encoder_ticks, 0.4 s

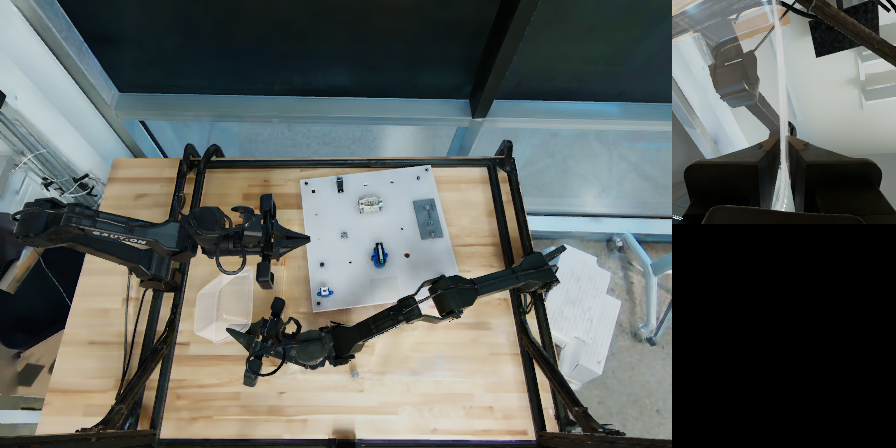R joints 19 163 126 45 35 12, 704 138 149, 95 -28 13, 24 92 30, 4. Camera 472 308 1024, 1 -43 -90, -100 1 -1
2265,3898,3480,2565,2451,2189,4

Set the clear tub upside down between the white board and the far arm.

2266,3900,3460,2588,2454,2189,0
